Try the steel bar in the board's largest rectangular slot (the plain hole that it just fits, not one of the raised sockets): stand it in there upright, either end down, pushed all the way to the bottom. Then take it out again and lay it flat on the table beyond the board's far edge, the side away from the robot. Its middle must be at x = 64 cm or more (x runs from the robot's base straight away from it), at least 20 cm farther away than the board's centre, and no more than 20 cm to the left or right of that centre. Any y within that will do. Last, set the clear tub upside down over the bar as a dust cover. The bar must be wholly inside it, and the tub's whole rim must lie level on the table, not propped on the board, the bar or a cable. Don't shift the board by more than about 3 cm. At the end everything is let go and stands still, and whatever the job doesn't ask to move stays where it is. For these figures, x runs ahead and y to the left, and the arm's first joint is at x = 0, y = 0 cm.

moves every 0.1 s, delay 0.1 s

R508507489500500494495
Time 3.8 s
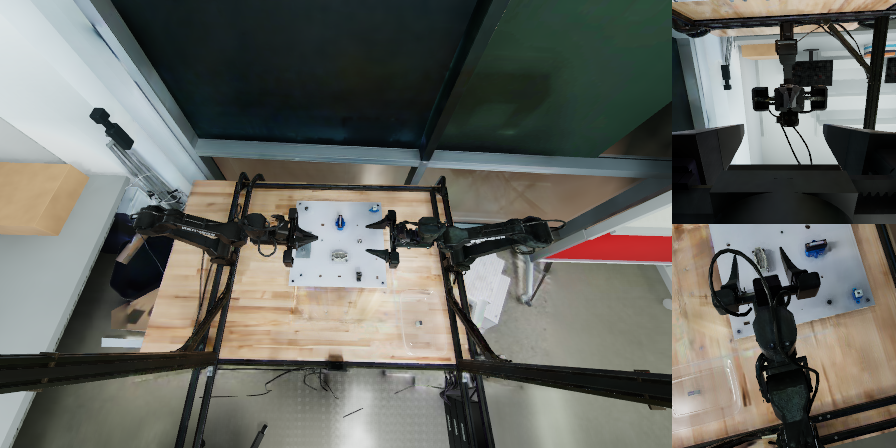C565 R526693329400507506494495400080

R515514477500499489495
R517515474500499487500
R517514475499500488494
R518516474499500487494
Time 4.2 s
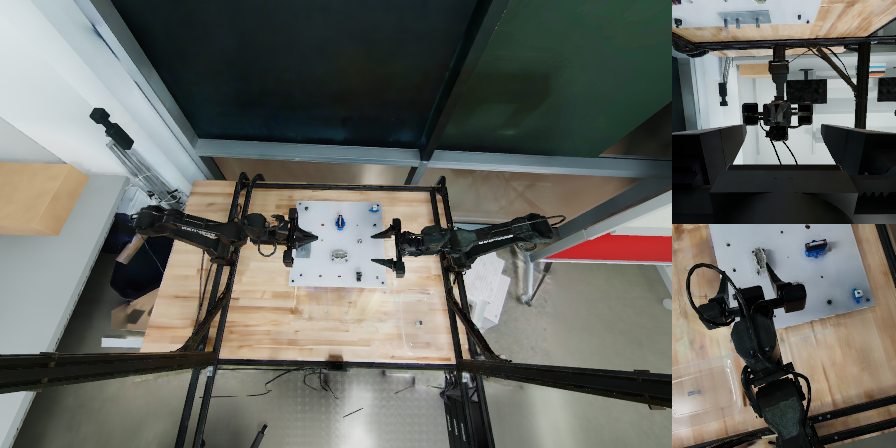C565 R532698319403523505494497400074

R517516475500499487500
R517515474500499487493
R518516474500499487494
R517515474499499487500
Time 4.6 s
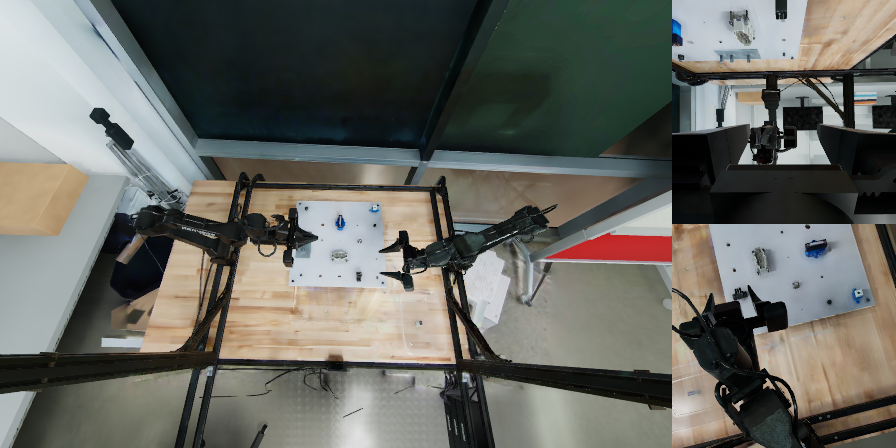C565 R540704308408539503495498400065

R517515475499500487494
R518516473500500487494
R518515474500499487500
R518515474500499487494
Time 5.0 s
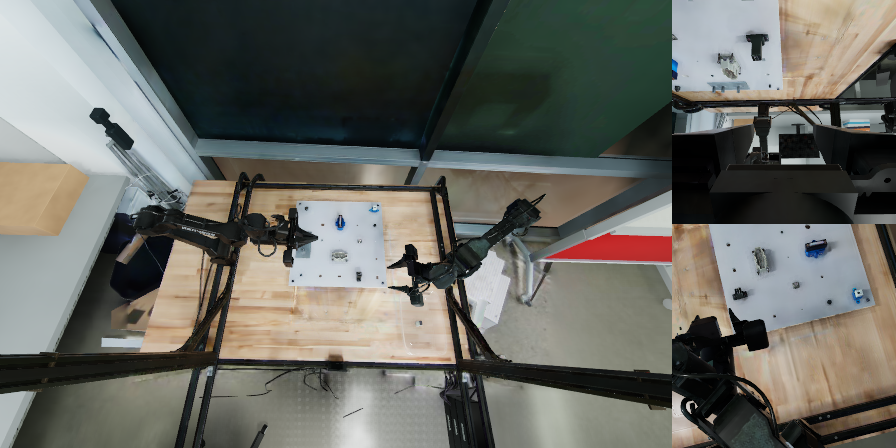C565 R547710297416555502496498400059

R519516473500499486494
R518515474500499487500
R517515474500499487494
R518516472500499487494
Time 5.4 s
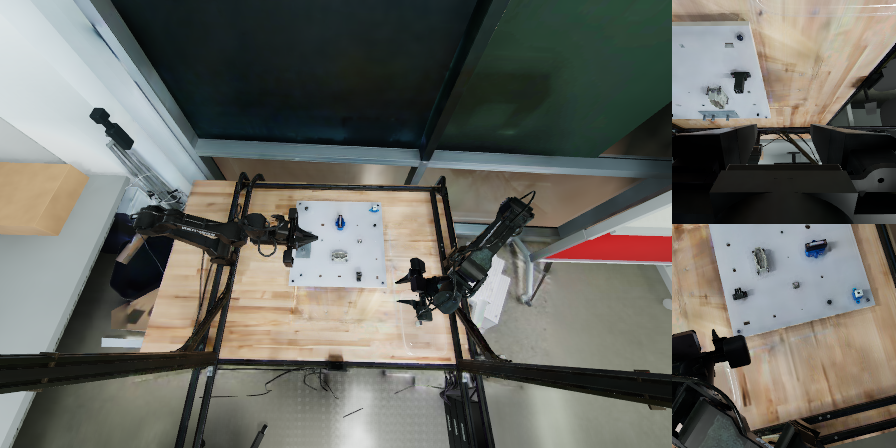C565 R554716287427569502497499400052

R519516473500499488500
R520517475500499488494
R521518475500499488495
R522519475500499488500
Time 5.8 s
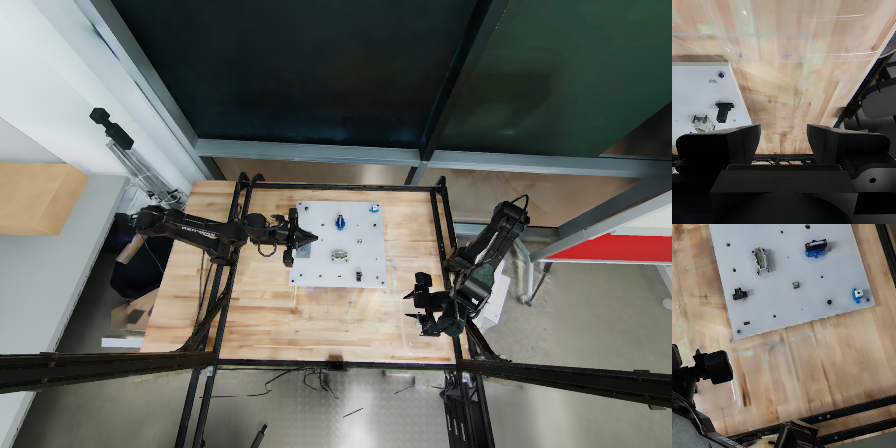C565 R561721278438579501498500400045

R514512485500499493500
R514515490500499494500
R519521489501500494500
R523524487500500493500
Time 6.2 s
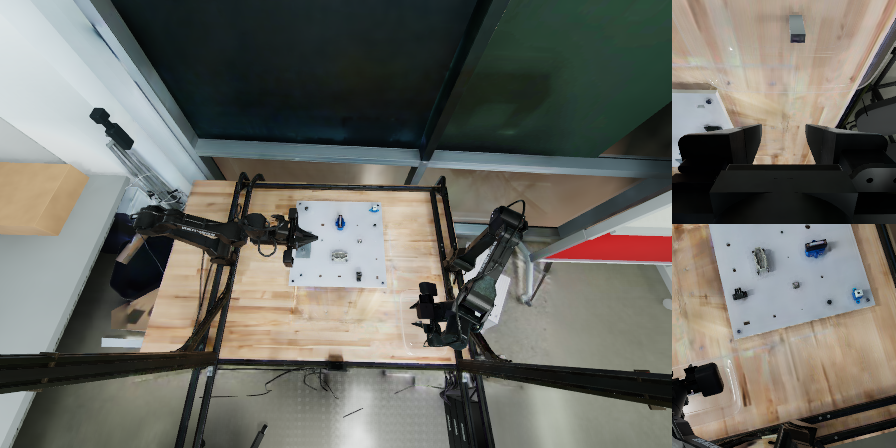C565 R569729271448585500500500400044

R515516492500500496500
R512514498
R512515499
R512515499
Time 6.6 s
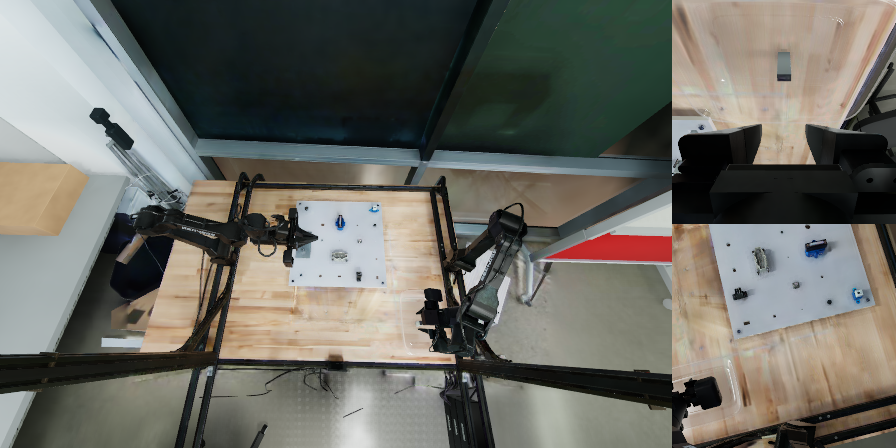C565 R575734269451587500500500400044

R509511500
R507509500
R506508500
R505507500
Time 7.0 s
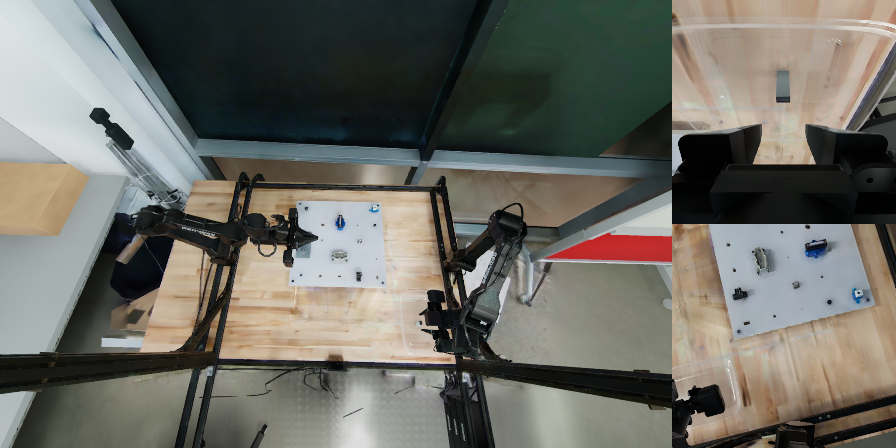C565 R578738268451587500499500400044

R504506500
R504506500
R504506501
R504505501
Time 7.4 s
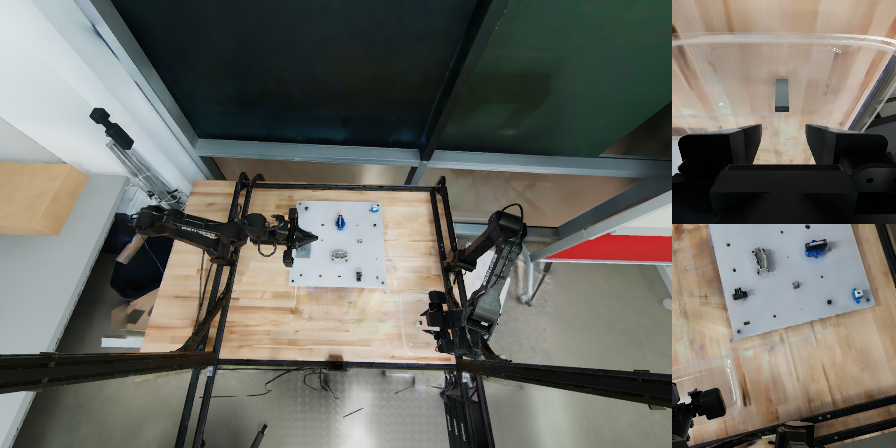C565 R580740268450587500499500400044

R502503501
hold
hold
hold
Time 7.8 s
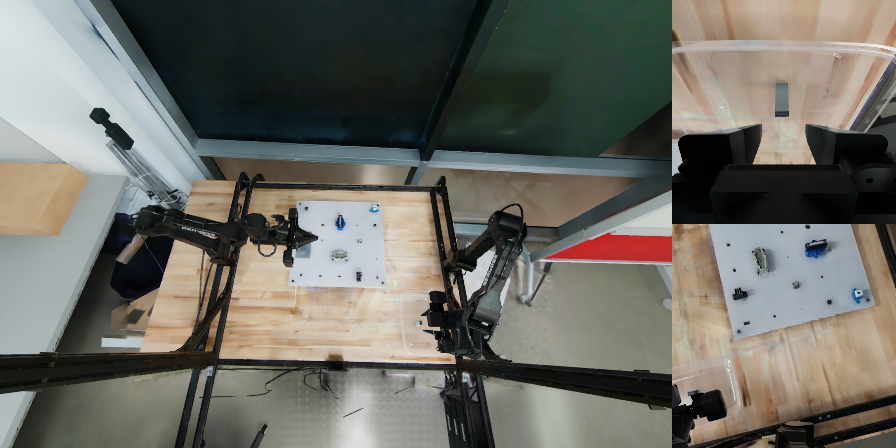C565 R580741268450587500499500400044

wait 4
R499507500500500499495
R498513500500499499495
R498514500
R499511500
R499508500500500500494
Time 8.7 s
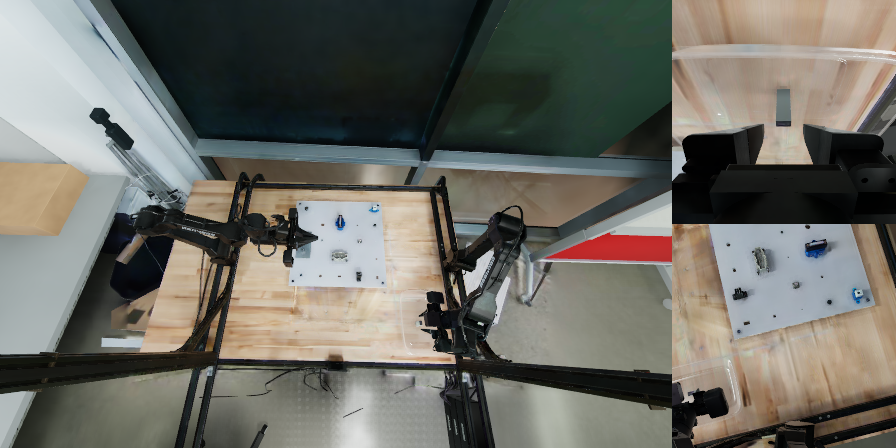C565 R580746269451587500500500400039

R498507500500500500494
R499506499
R499506499
R499503500
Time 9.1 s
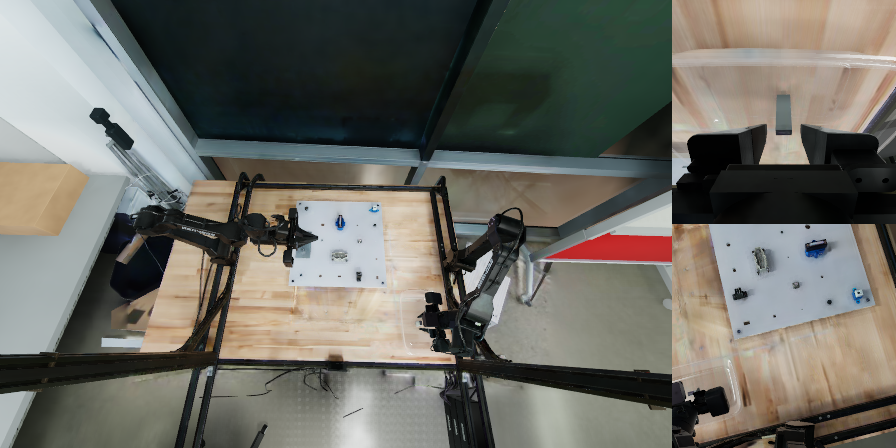C565 R579748268451587500500500400034

R500504500500500500495
R500504500500500500495
R500503500500500500469
R500501500500500500471
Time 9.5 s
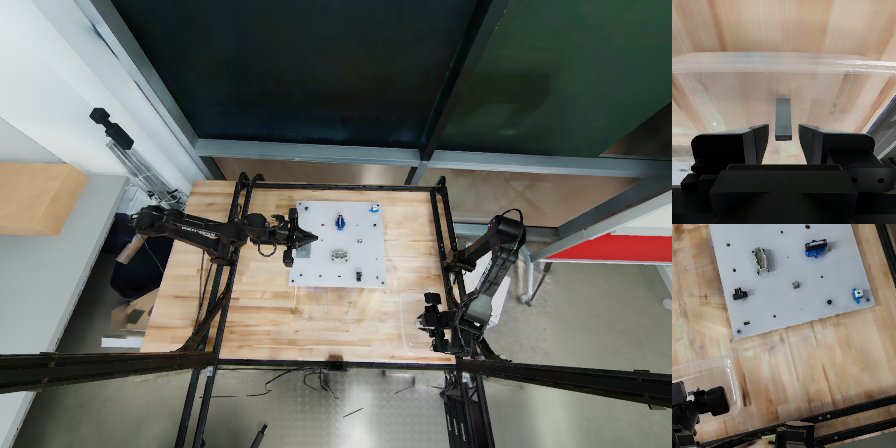C565 R579749269451587500500500400017

R500500499500500500484
R500500500500500500486
R500500500500500500486
R500500500500500500486
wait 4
R500477500
R500455501
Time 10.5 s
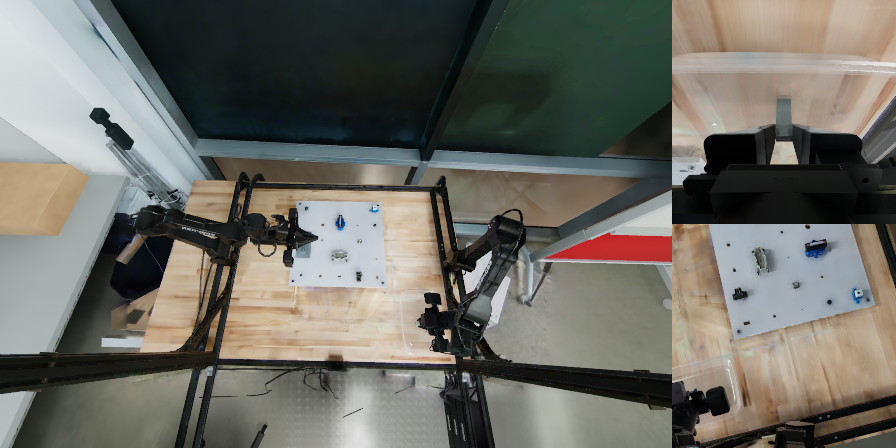C565 R579747268451587499500499400016

R494448510
R488454519498500501490
R482474526497501502490
R479490529497501502490
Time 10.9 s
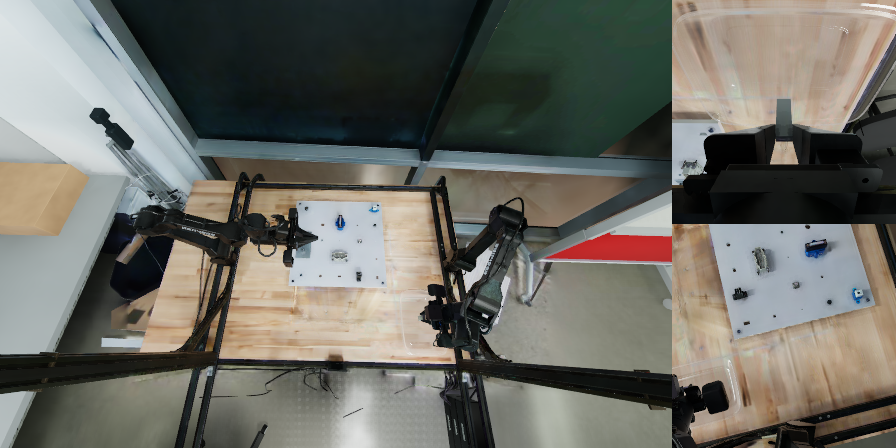C565 R575729274450587498499497400016

R478499531498501502490
R487499518
R487499518498500502490
R483499524497500502490
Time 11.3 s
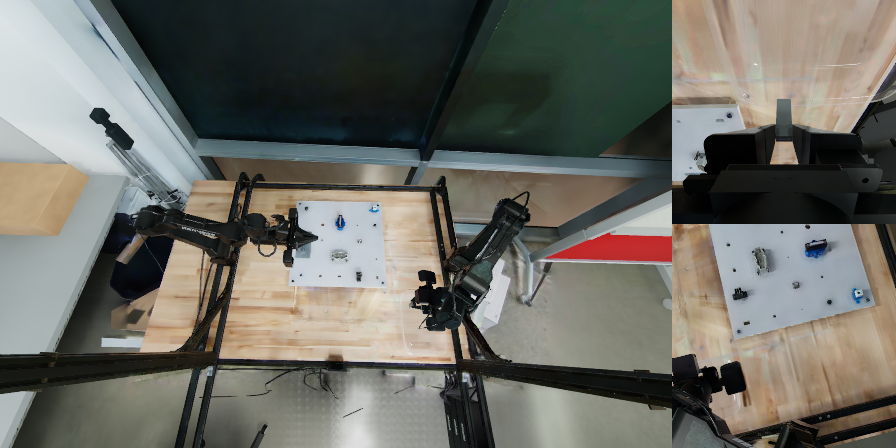C565 R569729283449586496498494400016

R478499530497500502490
R487499518
R487500518498500501490
R482499524497500502490
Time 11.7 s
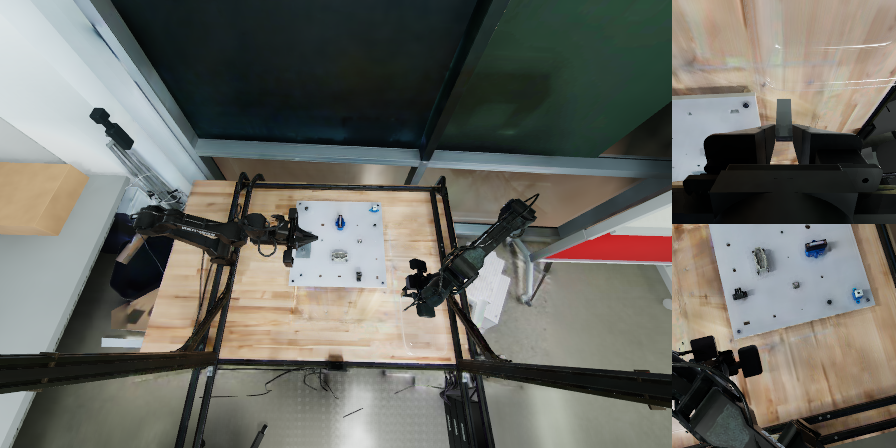C565 R562729293447585494497491400016

R478499530497500503490
R487499518
R487501518498501501490
R483503523498500501490
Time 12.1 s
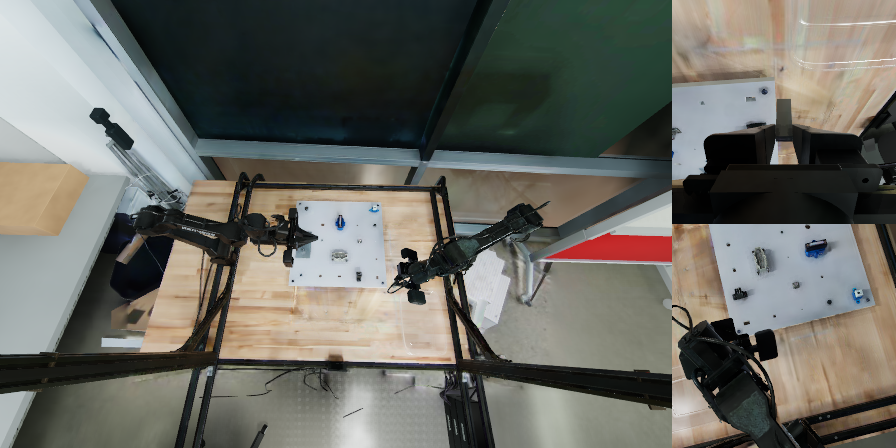C565 R556729301446583491498487401016

R480502526498500502490
R486502517
R490508509
R492513505499500500490
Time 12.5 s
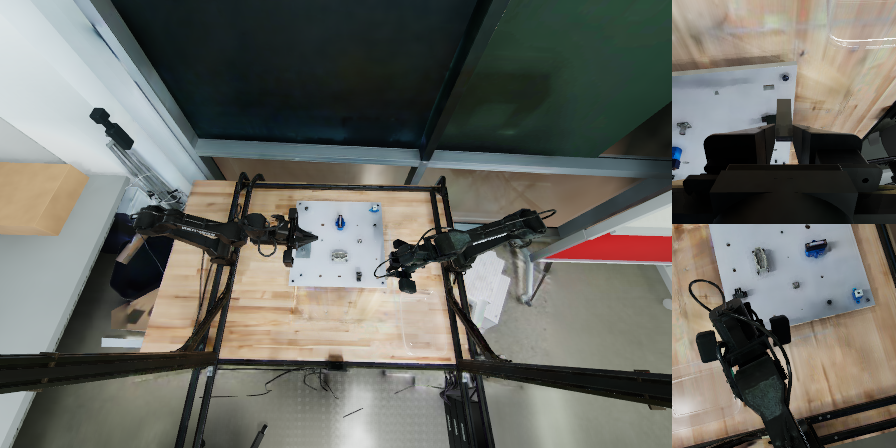C565 R550731310444582489497485401016

R493515504
R494511503
R495509502
R497507502
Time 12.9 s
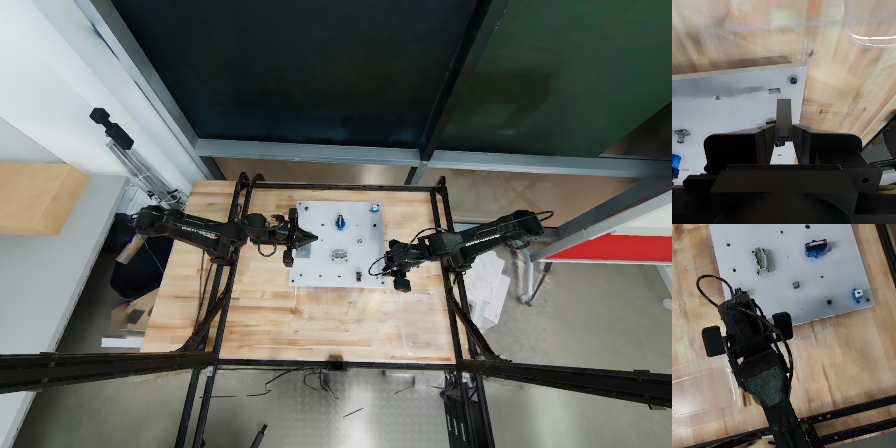C565 R547736311444582488497484401016

R497505501
R497505501
R497505501499500501490
R497505502
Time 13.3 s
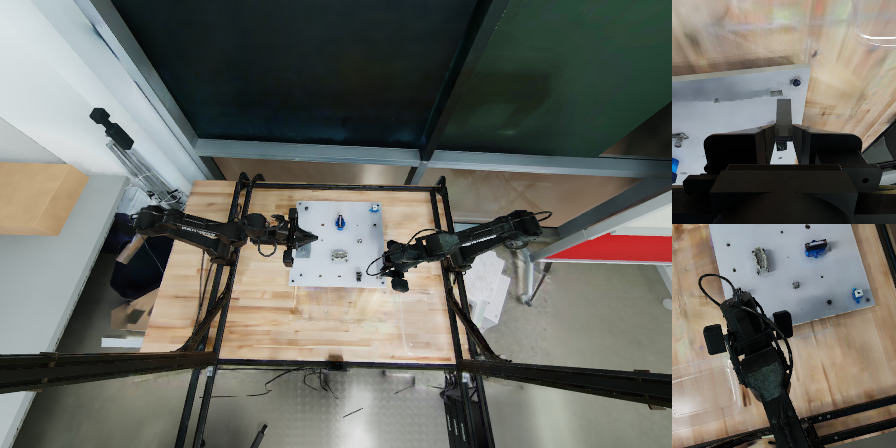C565 R546738311444582488497483401016

R498505502
R499503501
hold
hold
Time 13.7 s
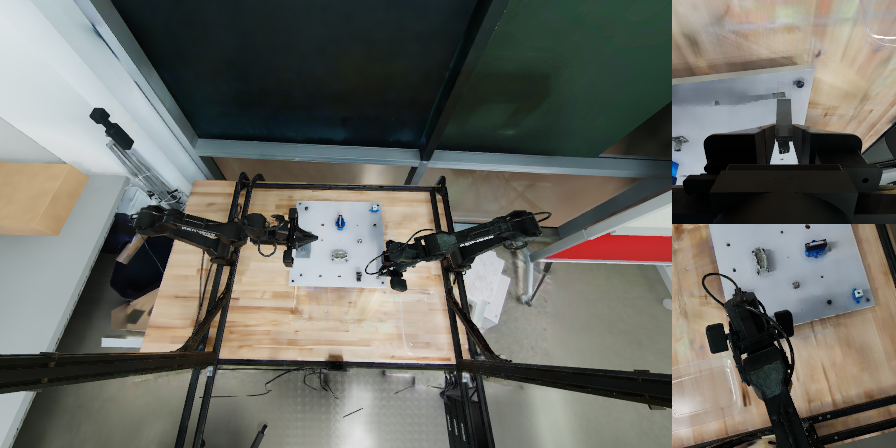C565 R546739312444582488497483402016

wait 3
R499501499497499493490
R498503498494499485490
R496504500492499481490
R495505501492500481490
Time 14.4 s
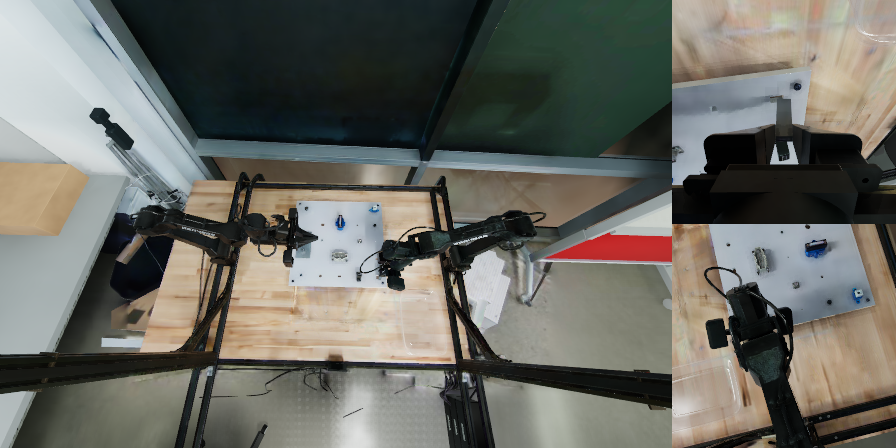C565 R545740311458589481494477403016

R495506501496500482490
R494506501499500483490
R496506500500500490490
R499506501500500496490
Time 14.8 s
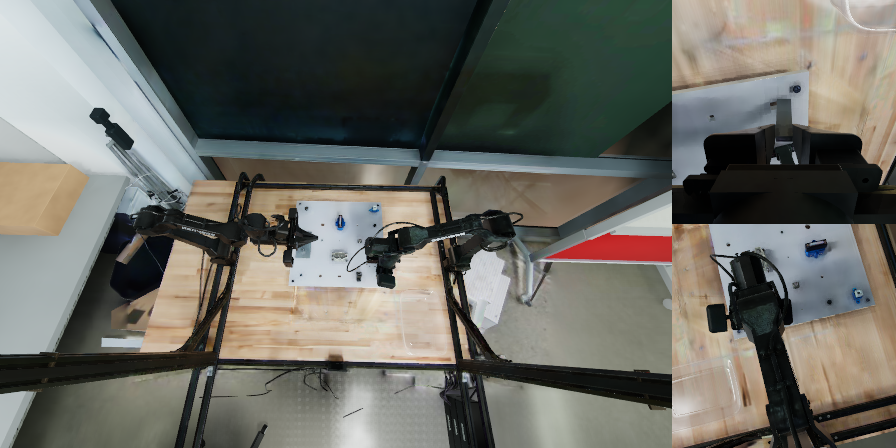C565 R544742312478595477488475404016

R498504503
R497503506
R496504507
R496503507
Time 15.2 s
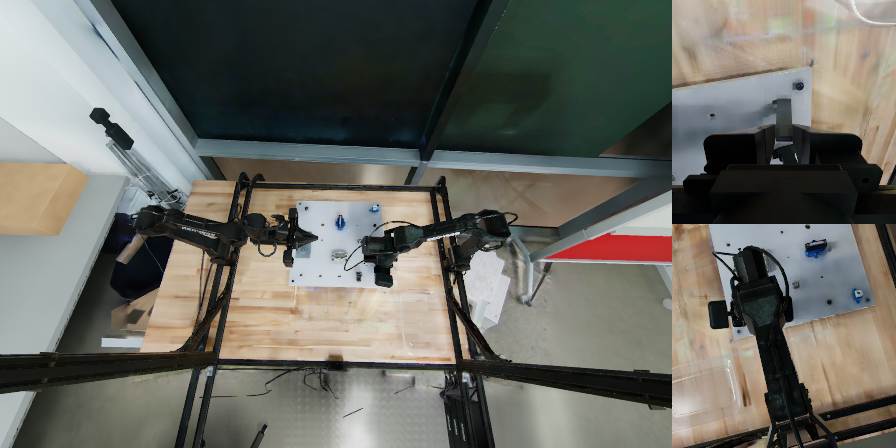C565 R542743313478595476489474404016

R499502504505499505490
R501501501510498510490
R503501499513498512490
R503501499513499512490
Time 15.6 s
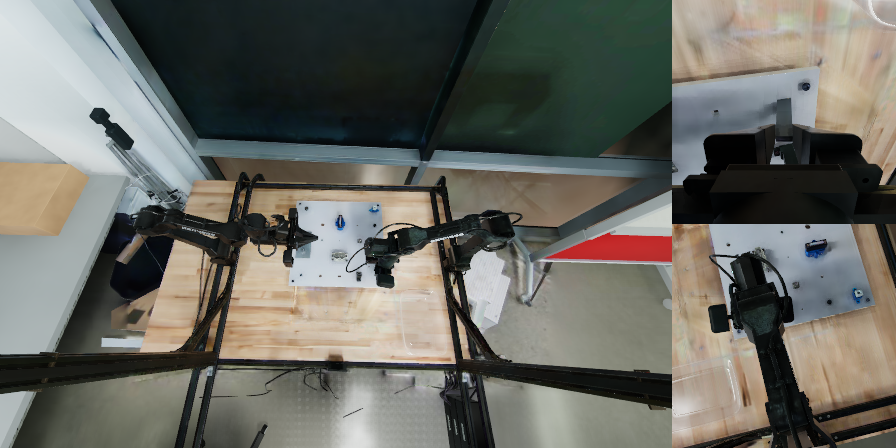C565 R543744313469594485494482402016

R503502499513500512490
R503502499511500511490
R502501500507500507490
R502501500505501505490
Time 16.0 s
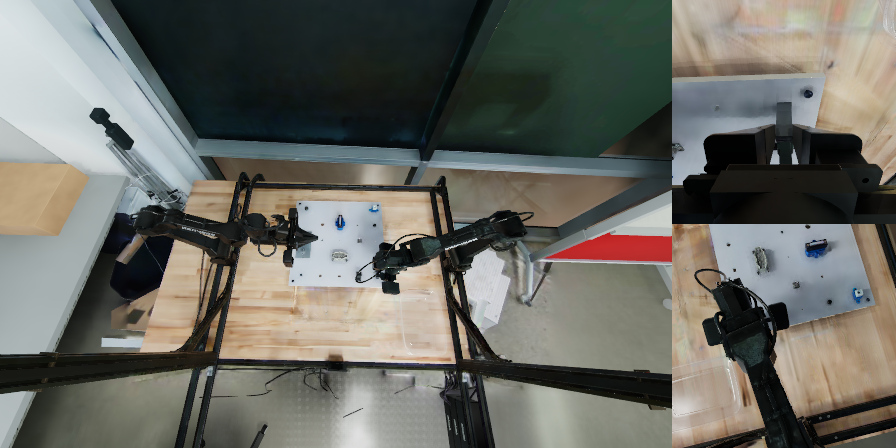C565 R544745312456590497497496400016

R502502499505501506490
R502504499503501504490
R501505499
R501503499
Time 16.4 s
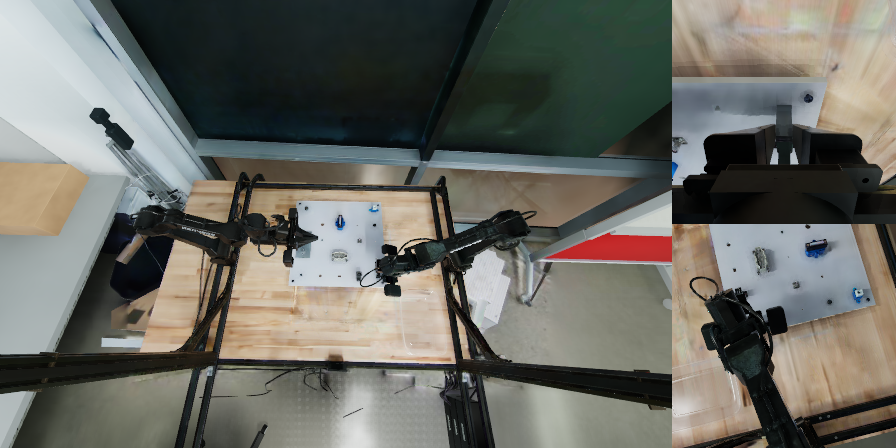C565 R544746312451587502497500400016

hold
hold
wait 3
R500504500
R500509500
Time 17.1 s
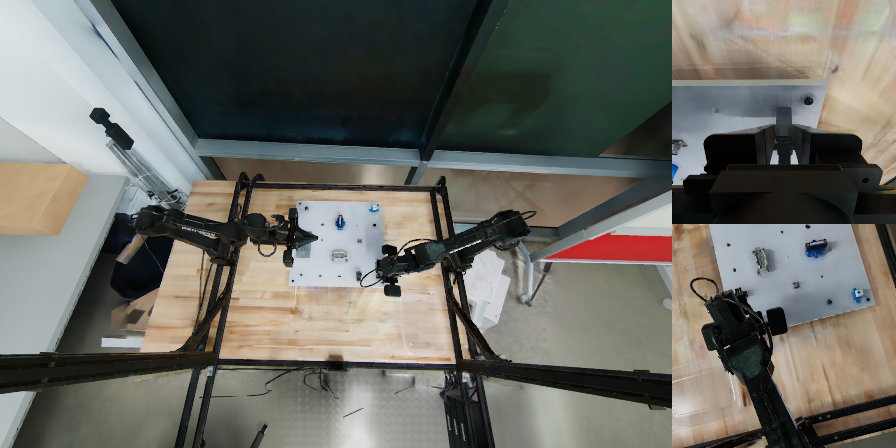C565 R544746312451587502496500400016

R500511500
R500511500
R500507500
R500505500
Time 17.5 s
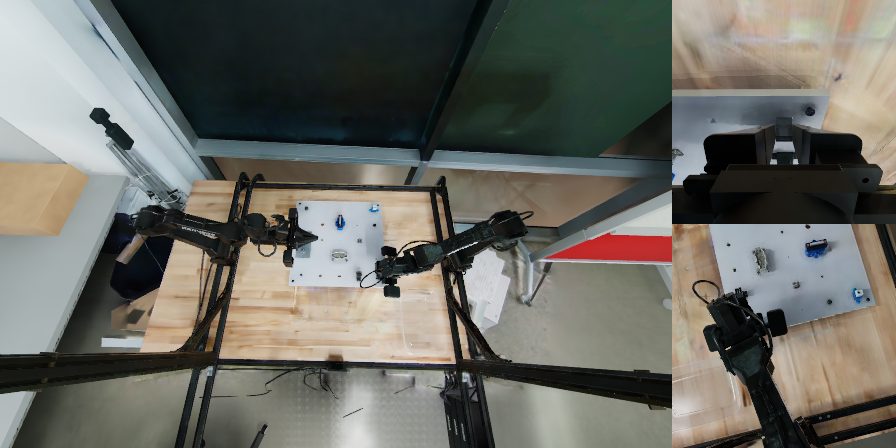C565 R544750312451587502496500400016

R500503500
R501504500
R501503499500500499514
R501503500500500499512
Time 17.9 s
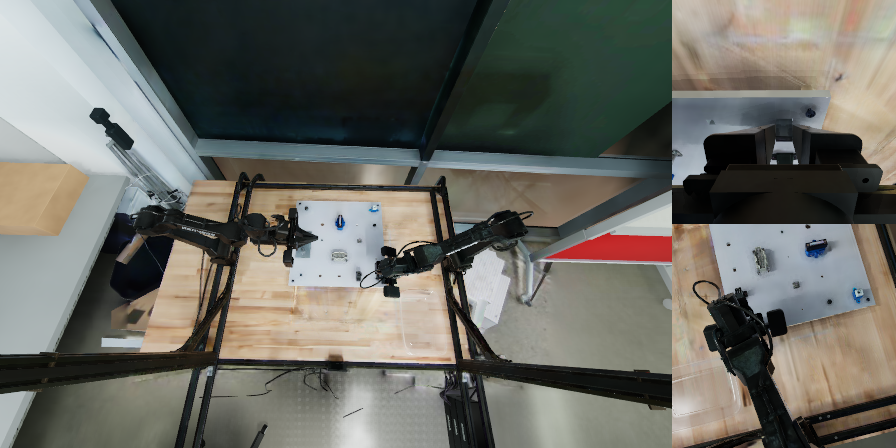C565 R544750312451587502496500400017

R501503500500500498510
hold
hold
hold
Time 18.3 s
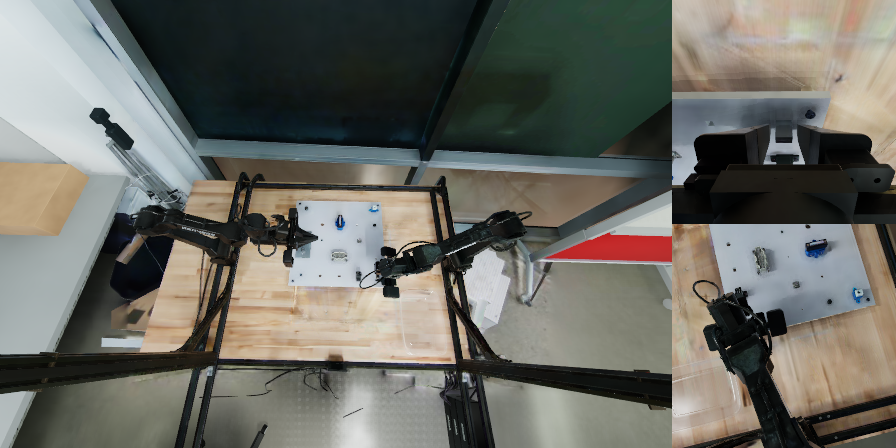C565 R544751312451587502496500400026

R501501500500499493500
R502500500500499486500
R502499499500500483500
R502499499500500483500
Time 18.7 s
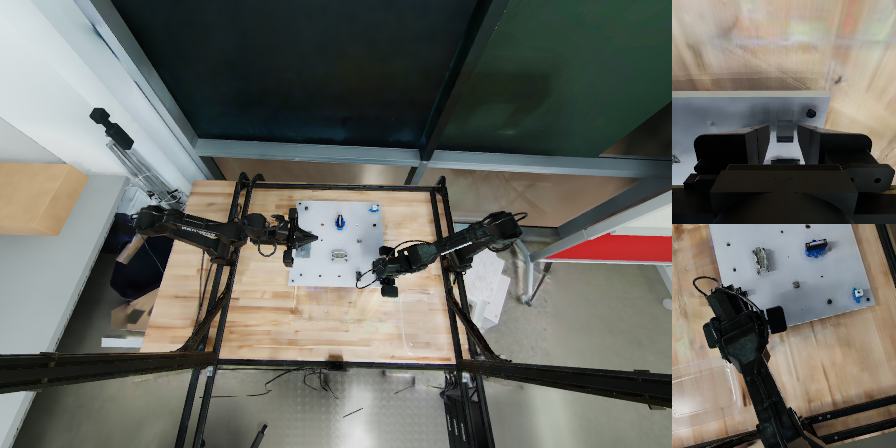C565 R545751312465594502496501400027

R501498499500500483505
R501498499500500483505
R501499499500500483500
R501500500500500483500
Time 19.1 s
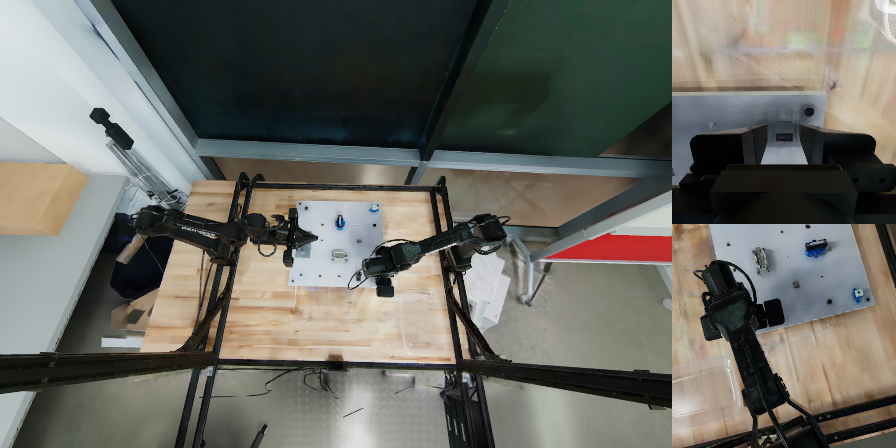C565 R545750312489599502496502400031

R502500500499499483500
R502499500499499483500
R503499500500500483500
R504499500500500482500
